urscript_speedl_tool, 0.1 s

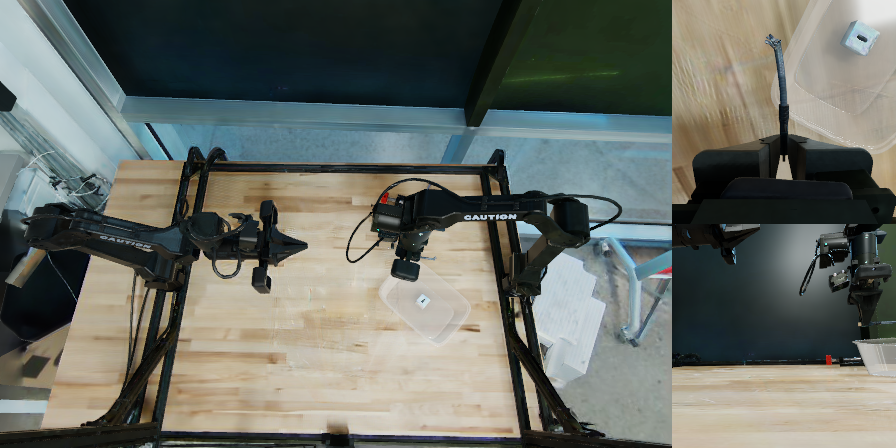R 176 928 356, -3 100 1, -27 1 -96, 5. Camera 1041, 0 91 43, 100 0 0

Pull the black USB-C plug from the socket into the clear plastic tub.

speedl(in_tool([0.022, 0.064, 0.009, -0.01, 0.01, 0.03]), a=5)
rq_move(255)
